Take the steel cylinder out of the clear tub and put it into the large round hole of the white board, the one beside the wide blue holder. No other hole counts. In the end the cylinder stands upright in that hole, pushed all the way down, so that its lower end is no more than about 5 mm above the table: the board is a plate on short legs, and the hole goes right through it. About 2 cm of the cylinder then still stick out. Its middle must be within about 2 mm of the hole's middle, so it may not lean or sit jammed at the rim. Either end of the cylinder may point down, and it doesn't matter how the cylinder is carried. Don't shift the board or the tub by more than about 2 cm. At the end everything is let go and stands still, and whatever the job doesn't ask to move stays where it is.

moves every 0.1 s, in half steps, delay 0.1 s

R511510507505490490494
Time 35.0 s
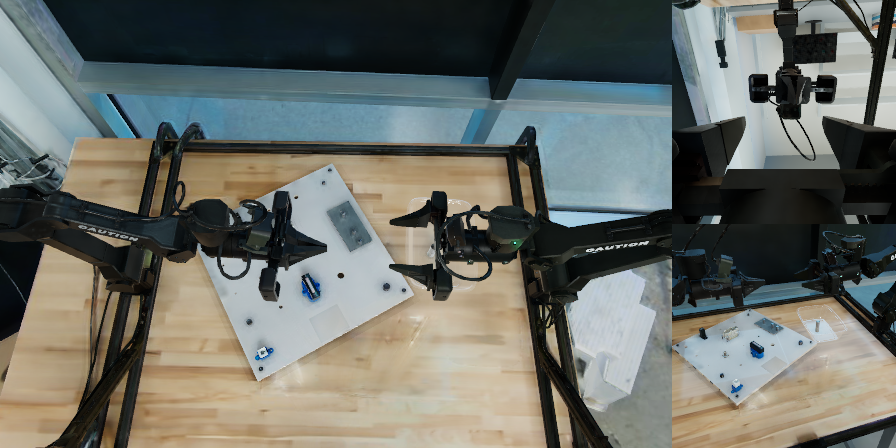C566 R526689323400505505495495400080

R522524516511478477494
R537534521514472472491
R545538525514472474494
R548544528514472474490
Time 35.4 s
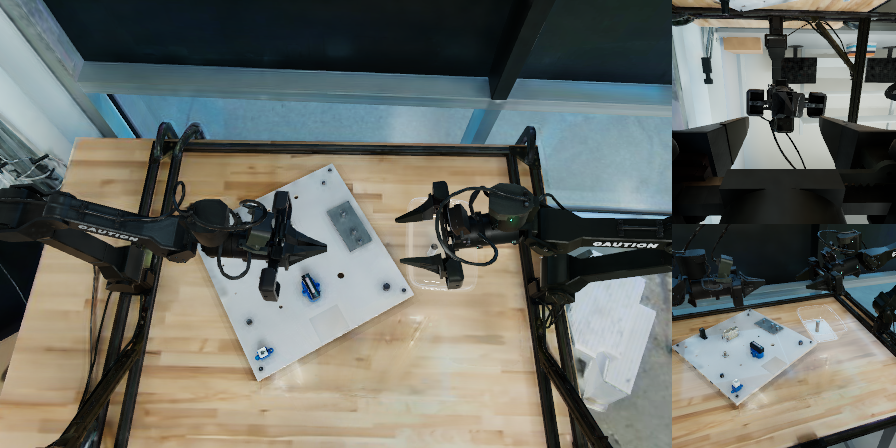C566 R531693327402519492509500400071

R545546527514472474493
R545548527514472472490
R543550526514472472493
R543552526514472474490
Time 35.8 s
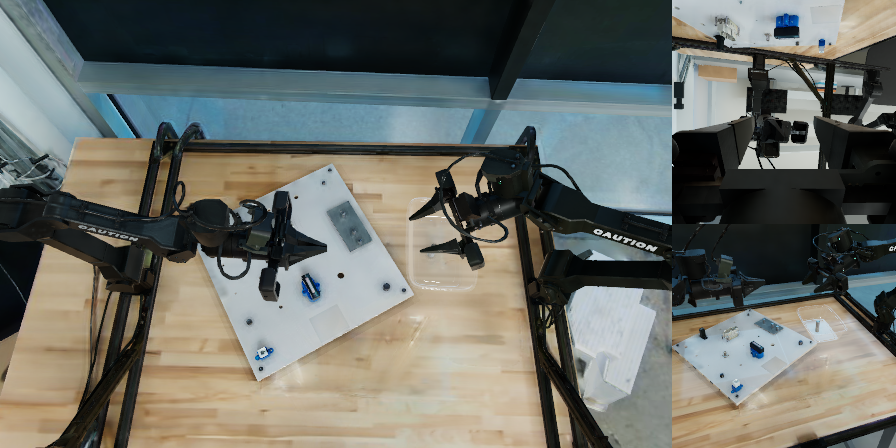C566 R541702333410537476528506404060

R539556522512472475494
R538556523514472474491
R534558520514472472493
R532562521514474472490
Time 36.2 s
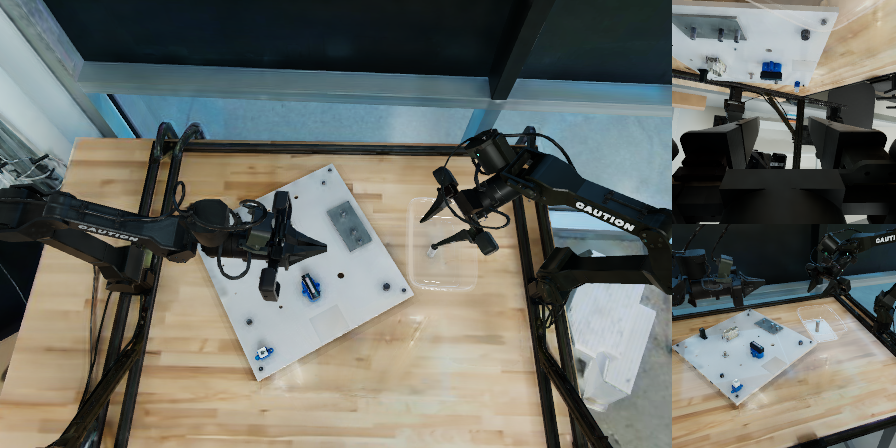C566 R549713338427557462551508414047

R530564519514474474493
R527566516514474472500
R520562510512474475500
R513542506507482483500
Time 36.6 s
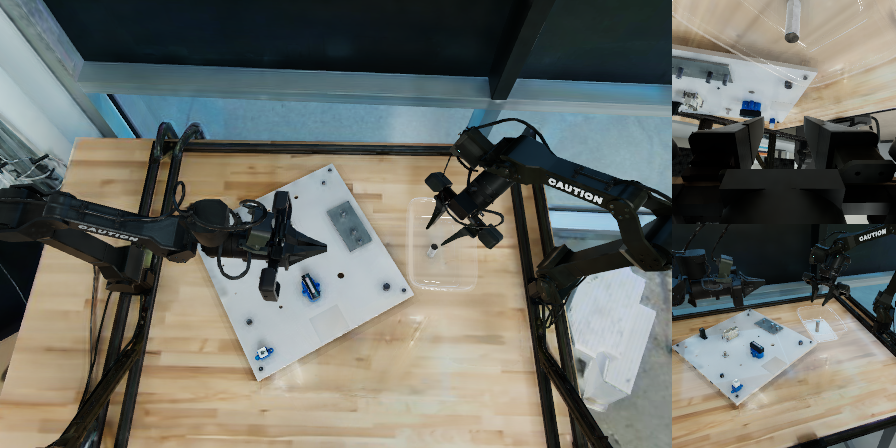C566 R555726341446572457567505426041

R508534504506488487500
R505532502506488487500
R508534504506488487500
R503526503506490492500
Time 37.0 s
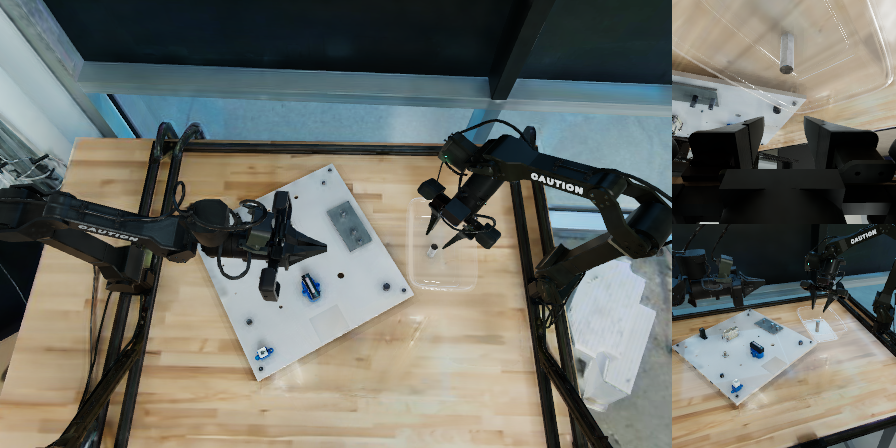C566 R556732342455578456572502431041

R504522501504492492500
R502514499501494496500
R503510501502494493500
R503512501505492490500
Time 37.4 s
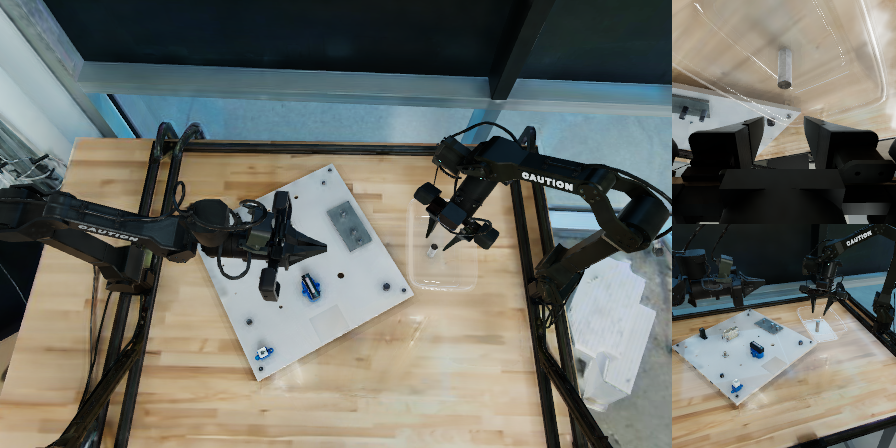C566 R557735342462581455576501436041

R502514499504490488500
R500514500505490490500
R503512501505490490500
R503510501504492492500
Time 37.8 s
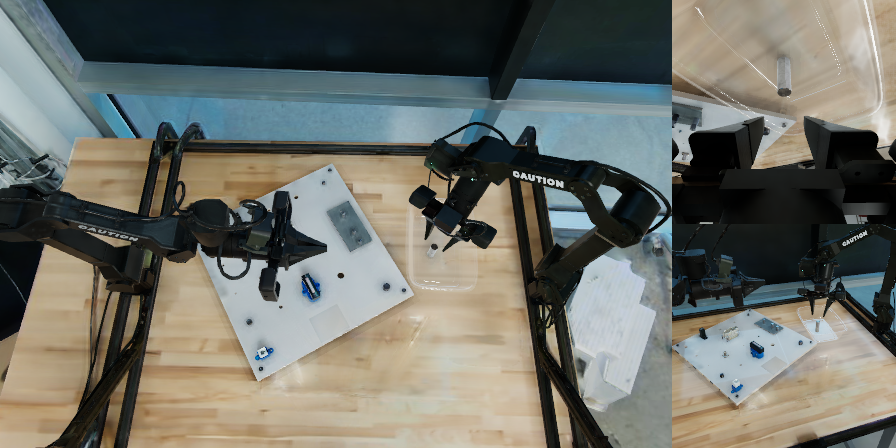C566 R557738342470585456580497440041

hold
hold
hold
hold
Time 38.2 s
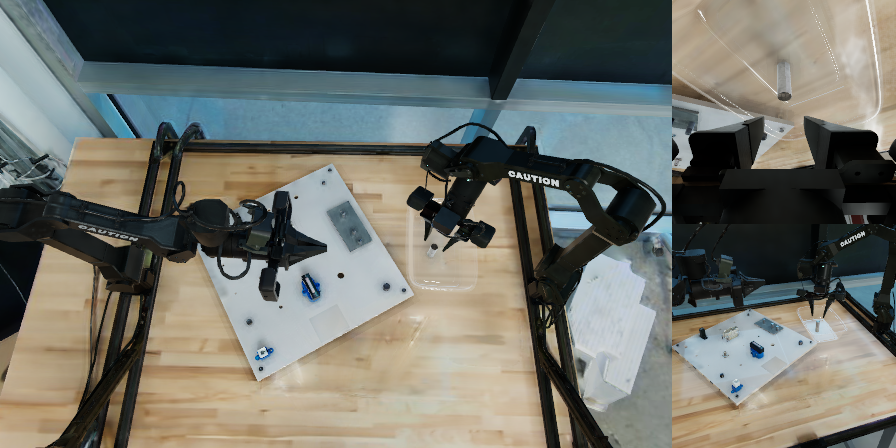C566 R557738342473586456582497443041

R502512499
R502524499
R503532497
R502528499
R502522499
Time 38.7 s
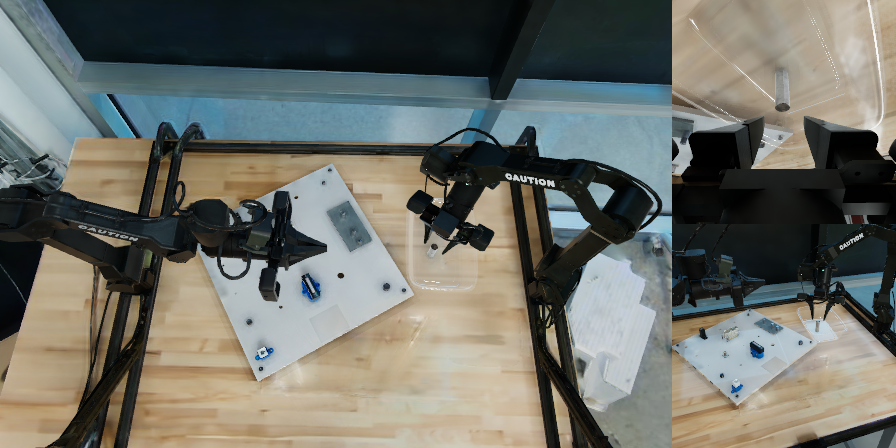C566 R557743342473586456582496443041

R501518497
R500510500
R500508500
R500510500
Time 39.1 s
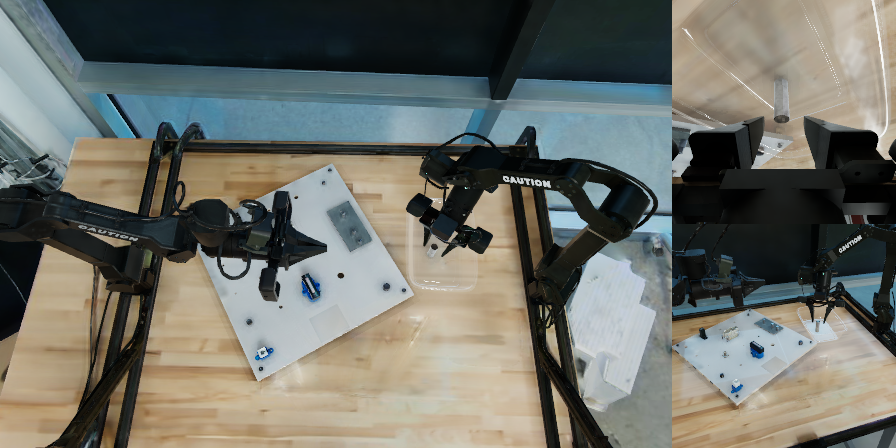C566 R558746342473586456582496443041

R501512497
R502514499
R500508500
R500504500
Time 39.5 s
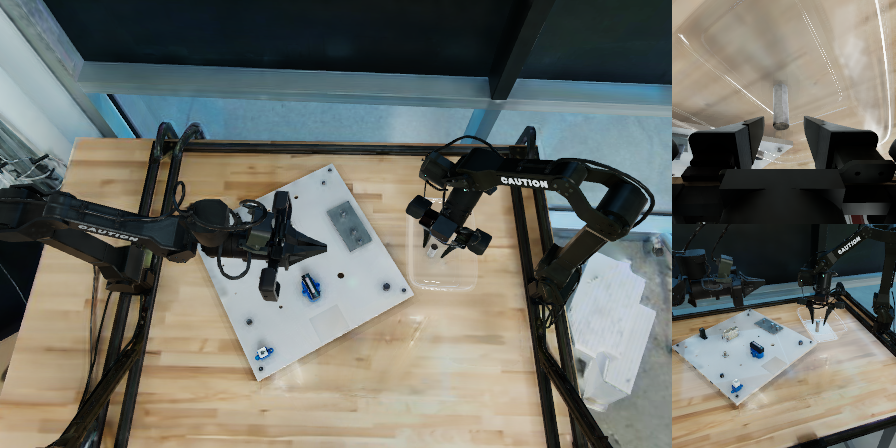C566 R558748342473586456582496443041

R500504500
R500504500500500500460
R500502500500500500460
R501500502500502500473
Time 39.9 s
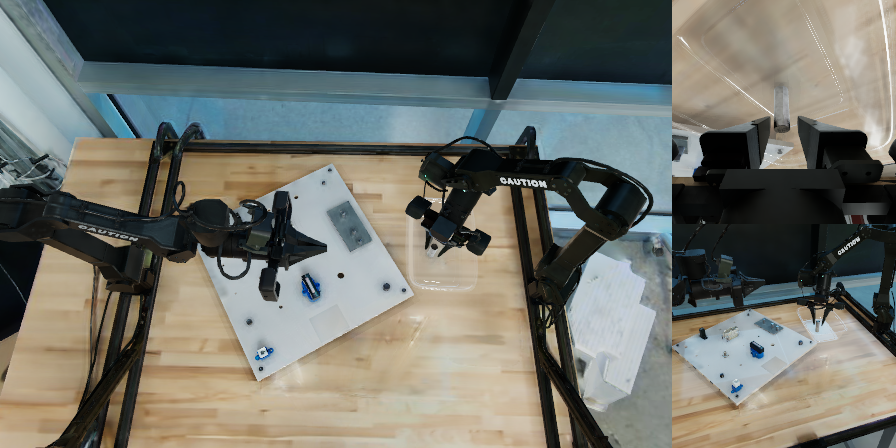C566 R558748342473586456582496443016

R501500497500500500485
R502500499500500500485
R501500497500500500485
hold
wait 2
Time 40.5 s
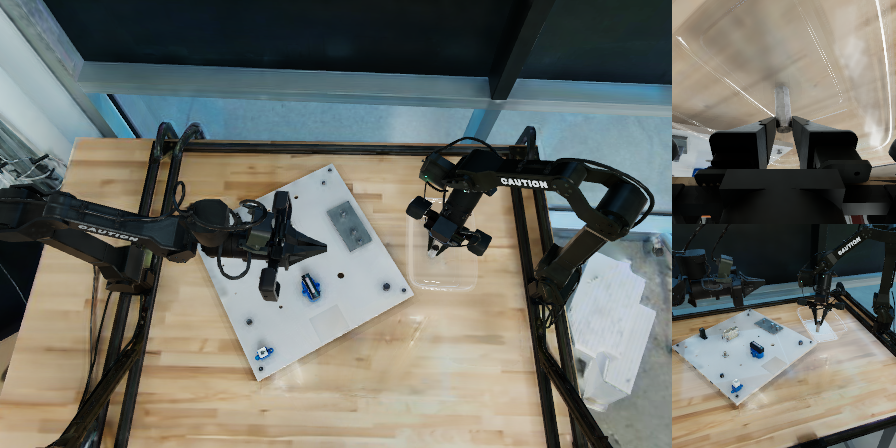C566 R558748342473586456582496443016

hold
R501474502
R500448500
R494416500496506501490
R486400496490510501490
R464422489488512502490
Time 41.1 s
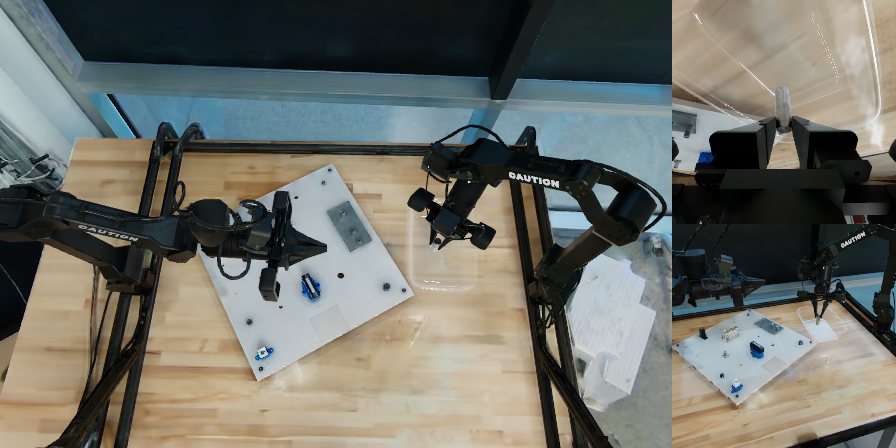C566 R557737342472585456581496441016

R445452483490512501490
R441470482492510503490
R437482484492510503490
R431492484490512501490
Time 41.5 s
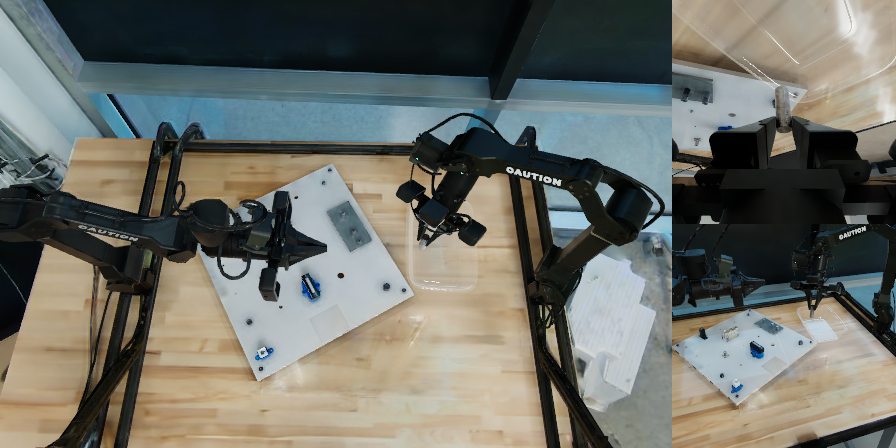C566 R547727339468582453576493435016

R431498484490512501490
R430496482491512503490
R428498480491510503490
R430498482492510503490
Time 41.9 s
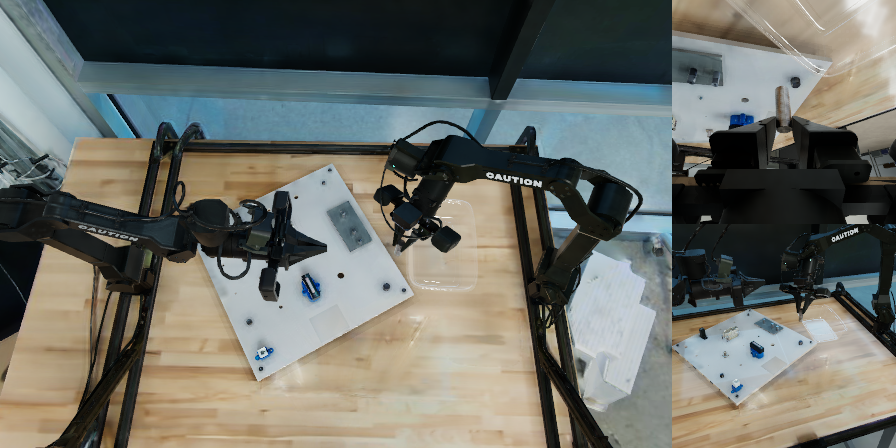C566 R533727336463579451570489430016

R430498482492510501490
R430498482492512501490
R432498481490510501490
R439508483492510503490
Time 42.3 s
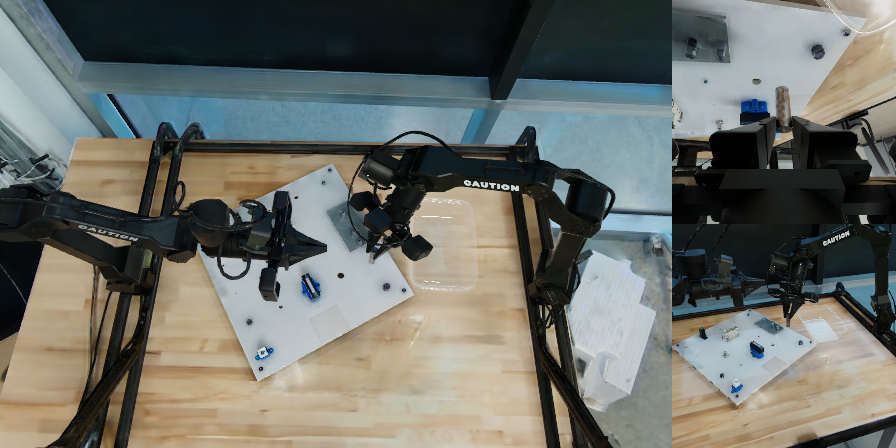C566 R517727331459576450564484424016

R447516487492508503490
R456518490494506502490
R465516491496506499490
R471510491
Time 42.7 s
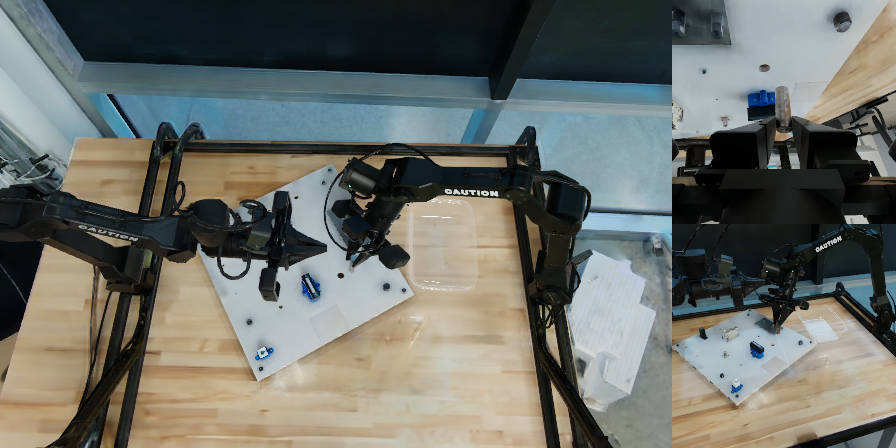C566 R509730329456574449561482422016

R484506495
R491510499
R493512498
R491512499
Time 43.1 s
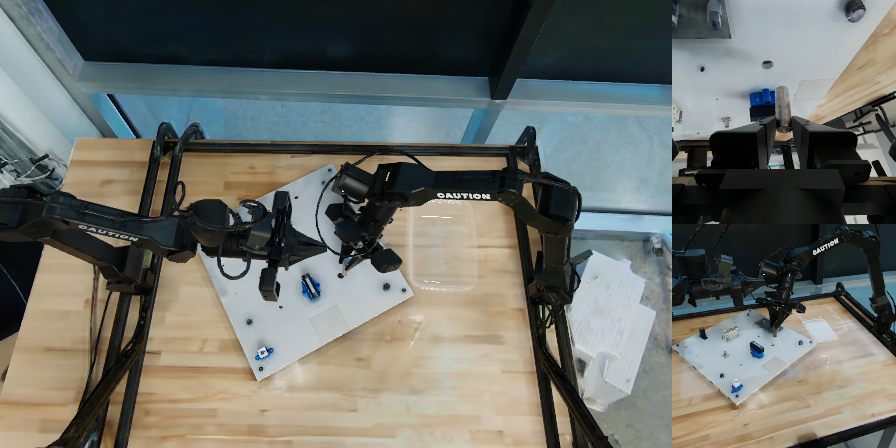C566 R506732328455573449560482422016

R494512500
R493510498
R495510498
R493512498
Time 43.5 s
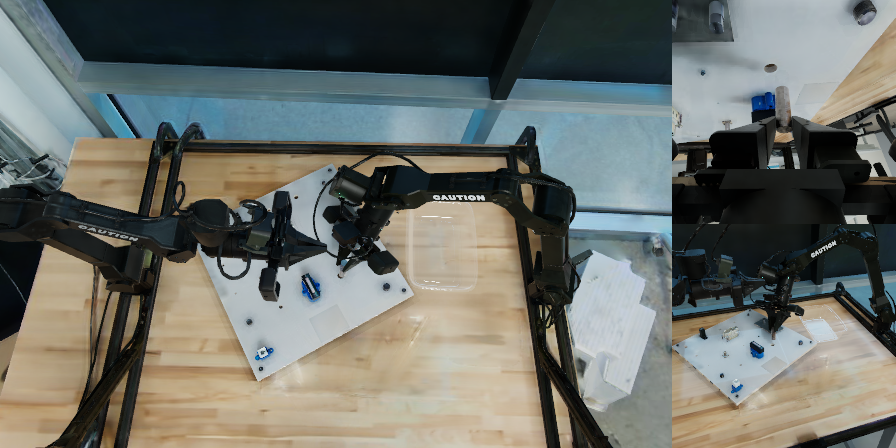C566 R505735328455573449560482422016

R496508499
R498504501
hold
hold
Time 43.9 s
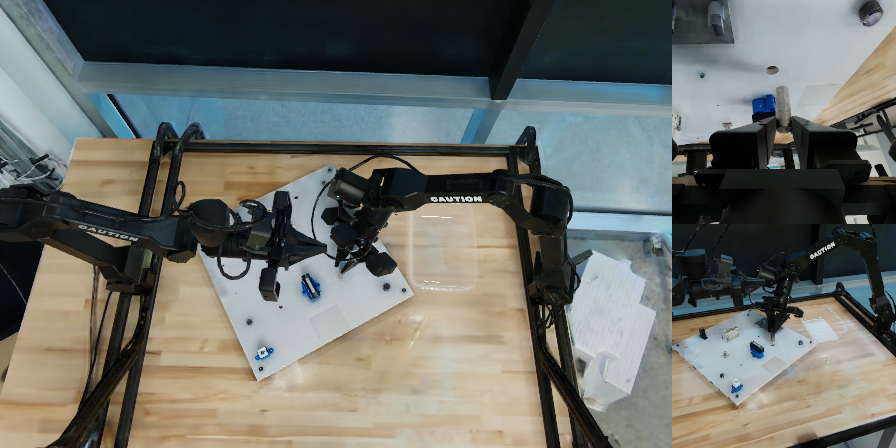C566 R504736328455573449560482422016

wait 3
R497504499
R497508499
R497512499
R499512498
R497512499
R498510501
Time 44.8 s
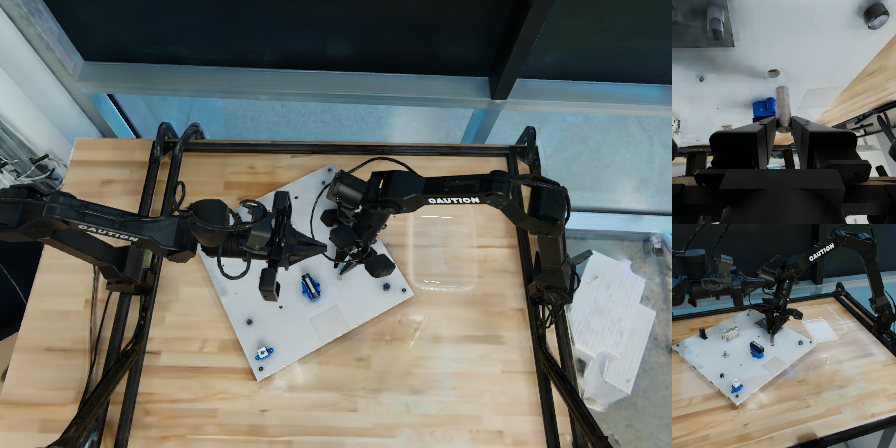C566 R504738327455573449560482422016

R499510498
R499510498
R500510500
R501508504
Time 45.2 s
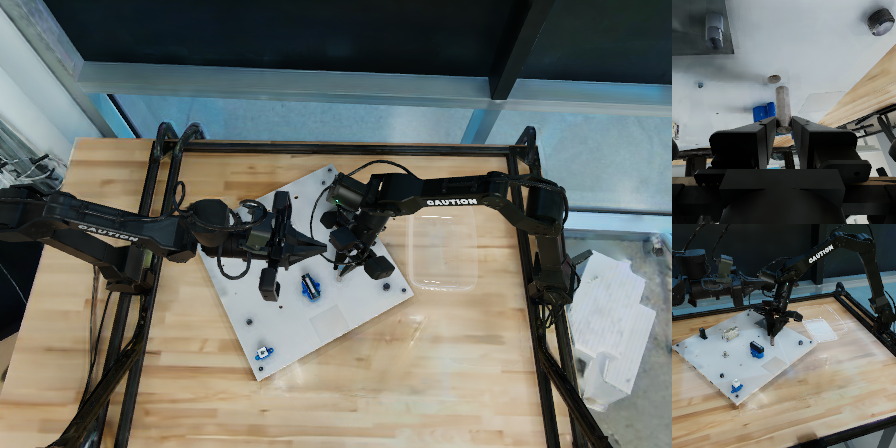C566 R504740327455573449560482422016

R503510508
R503508508
R503508508
R503508509
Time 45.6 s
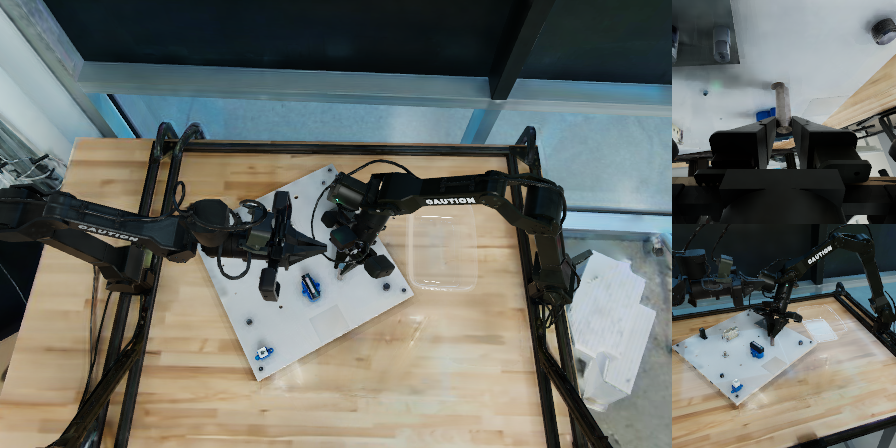C566 R504741329455574449559482421016

R501508510
R501508510
R501508510
R503508508
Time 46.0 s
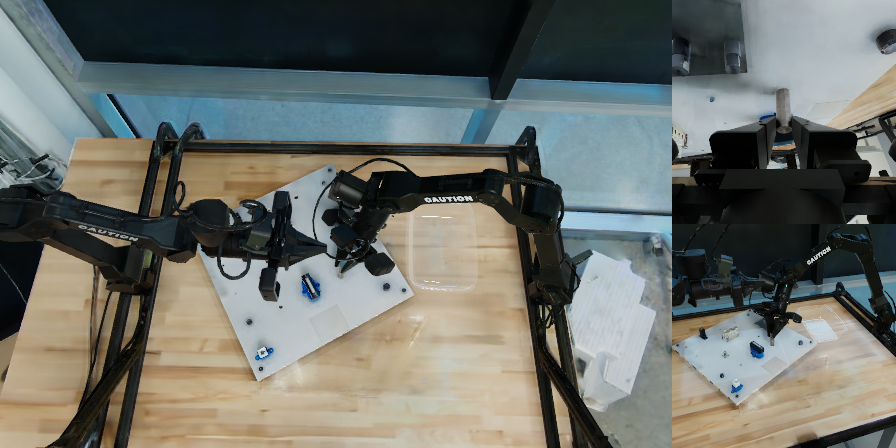C566 R504743330455573449560482422016

R503510509
R503510509
R500500500
R500500500500500500490
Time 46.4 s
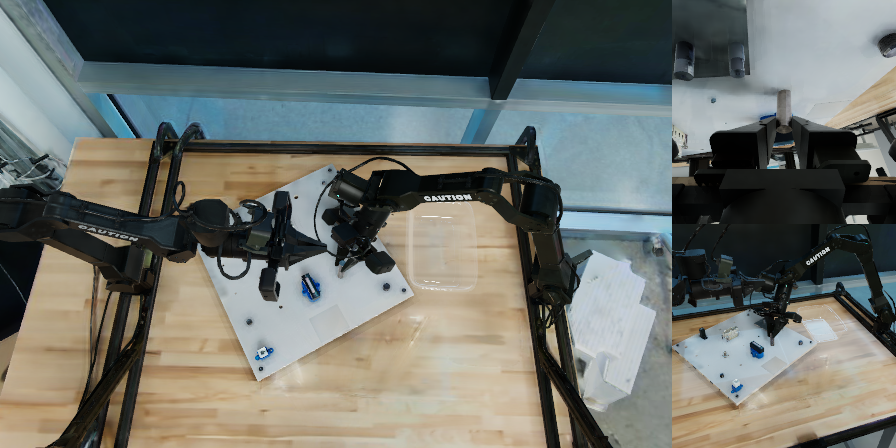C566 R504743331455572448560482423016

hold
hold
R501502504
R501504504
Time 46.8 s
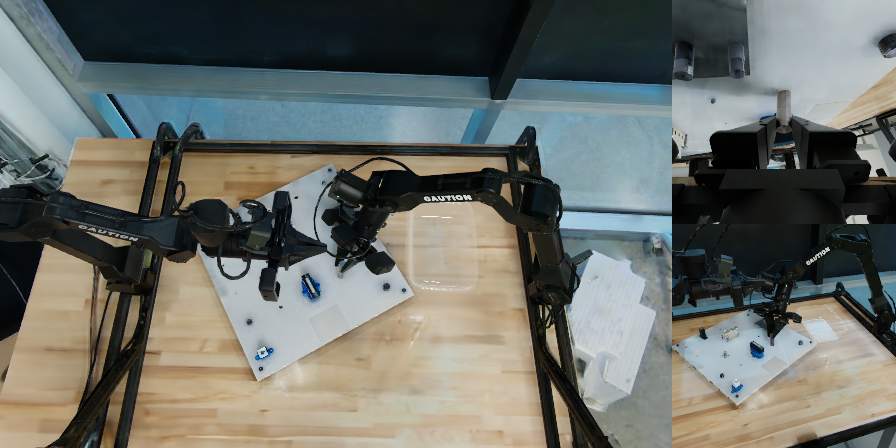C566 R504743331455572448560482423016

R503506503
R500506500511500494490
R499508496522502490490
R498506494528502488490
R499508496526502489490
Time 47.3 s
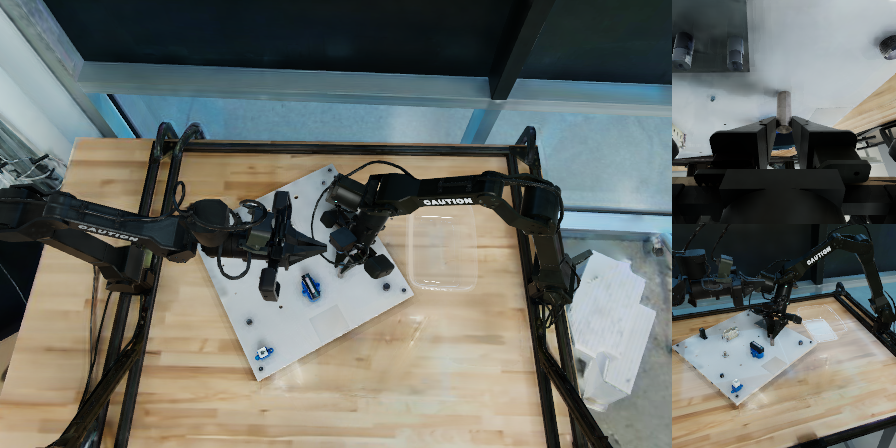C566 R504744330458580456560489421016

R499508496526502489490
R499508496528502488490
R499508498516502492490
R500512500505502496490
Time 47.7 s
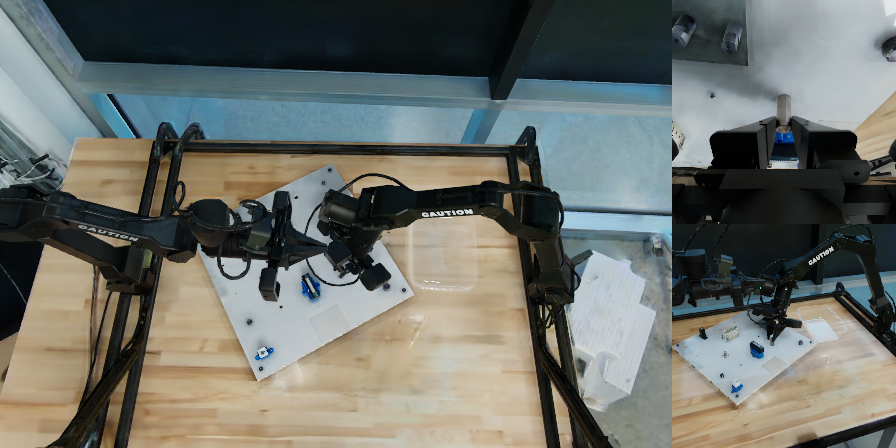C566 R504745328463588470560497420016

R503514501
R500510500
R499510498
R500512500
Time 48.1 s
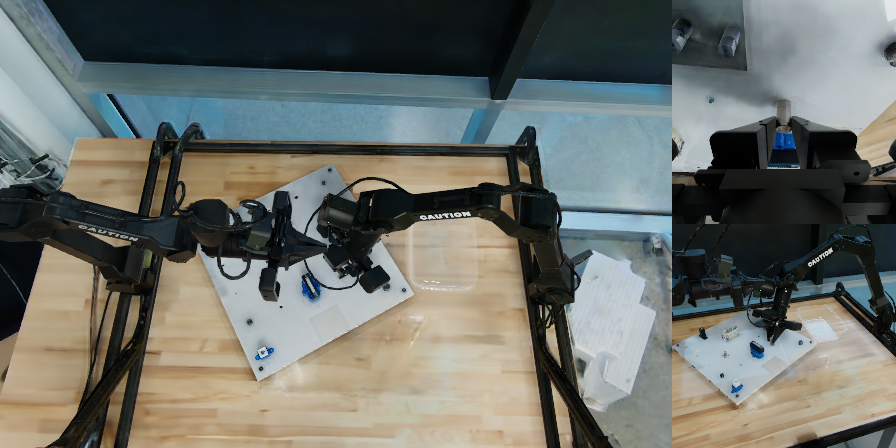C566 R504747328464588471559497419016

R500512500
R499512498
R502514499
R502510499
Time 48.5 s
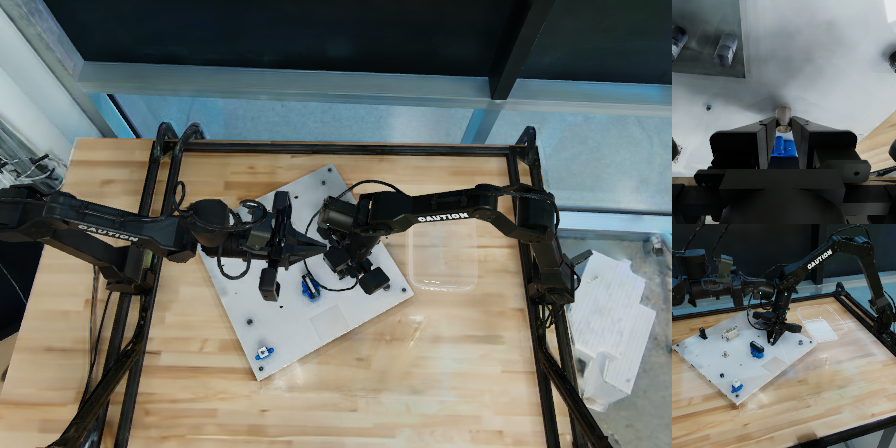C566 R504749328464589471559498419016

R502510499
R500512500
R500500500
R500500500
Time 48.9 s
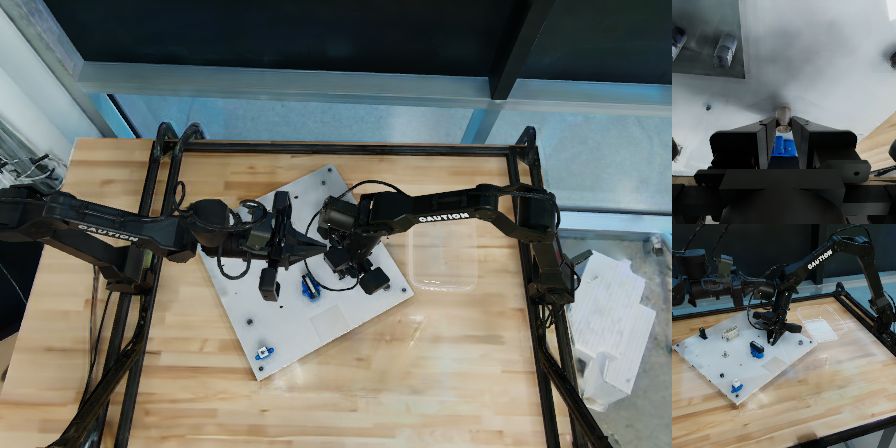C566 R504749328463588471559498419016

R500504500
R500504500
R500506500
R500504500500500500525
R501504502501500502525
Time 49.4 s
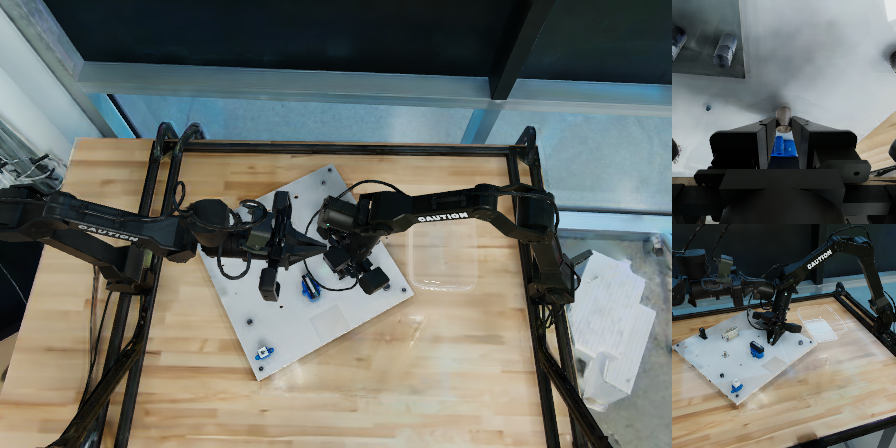C566 R503750328464588471559497419018

R500506500500500500521
R499500498500500500505
hold
hold
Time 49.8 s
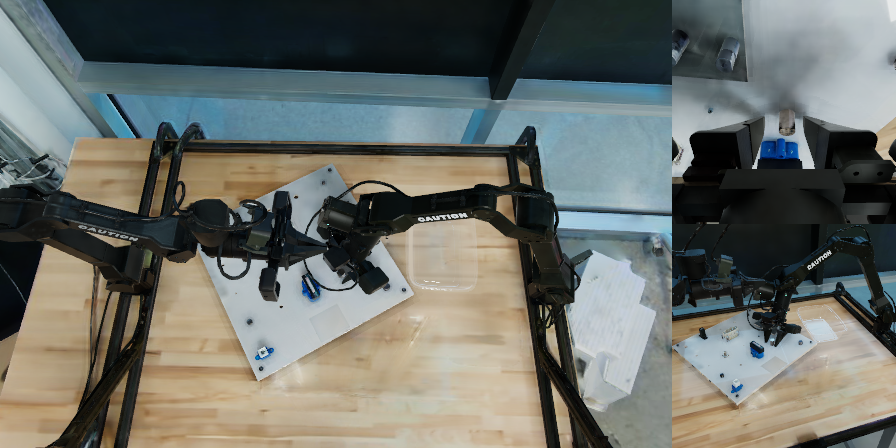C566 R503750329463588472559498419040

hold
R507484502
R513468508
R519444512
R524428513
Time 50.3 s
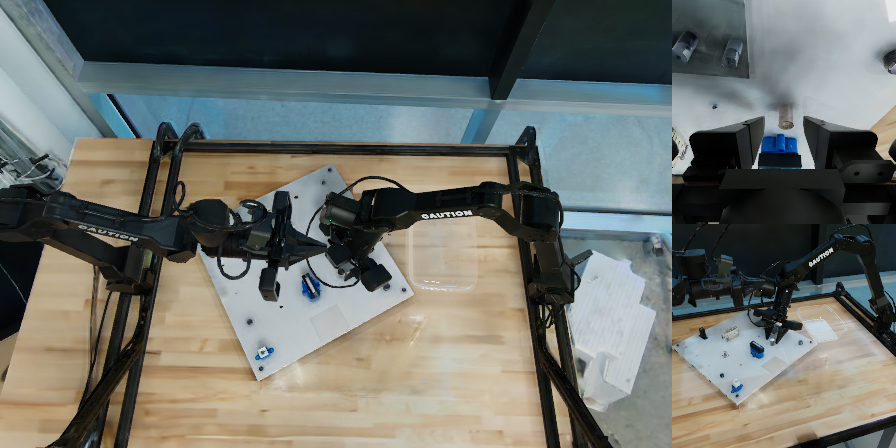C566 R505746330464589472558498419040

R522432514
R519442512
R510470505
R505488502
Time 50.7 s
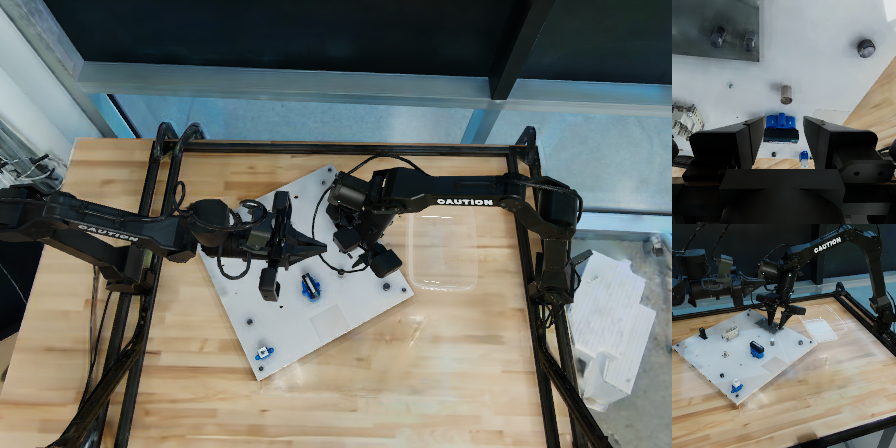C566 R509734333463589472558498419040

hold
hold
hold
hold
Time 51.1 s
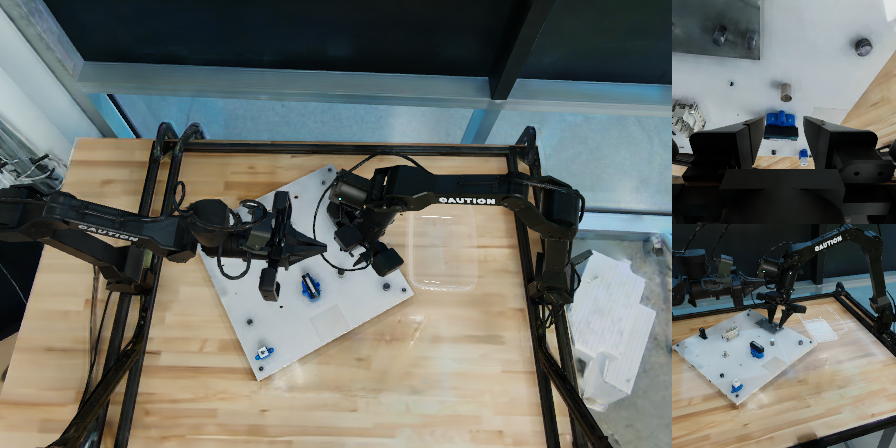C566 R509733333463589472558498419040

hold
hold
hold
hold
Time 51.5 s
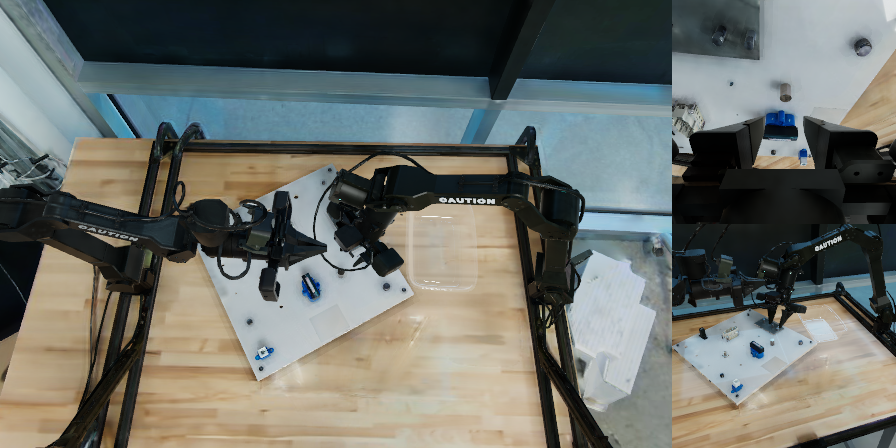C566 R509733333463589471558498419040

hold
hold
hold
hold
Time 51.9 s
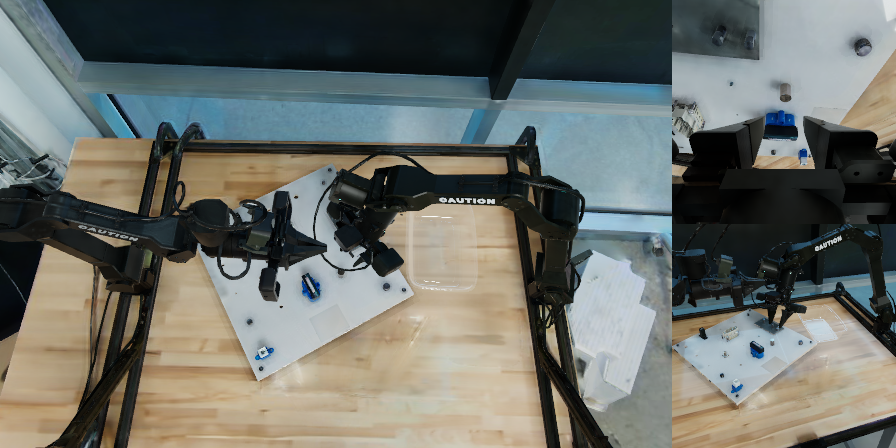C566 R509733333463589471558498419040

done
